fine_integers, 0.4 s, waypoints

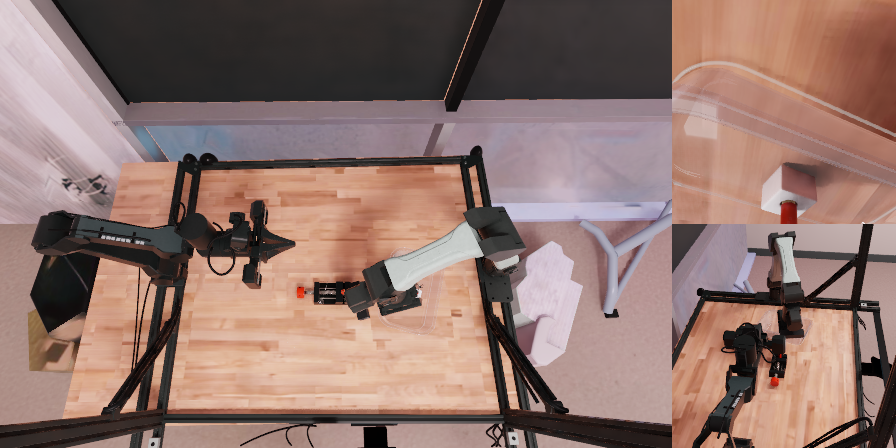R 232 80 67, -33 -8 -94, 20 -98 1, 39. Camera 452 314 1067, -1 -39 -92, -100 1 0
23233,7996,6727,30365,3100,-5356,3917

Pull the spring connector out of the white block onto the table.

23294,7866,4520,30448,3258,-5157,2937
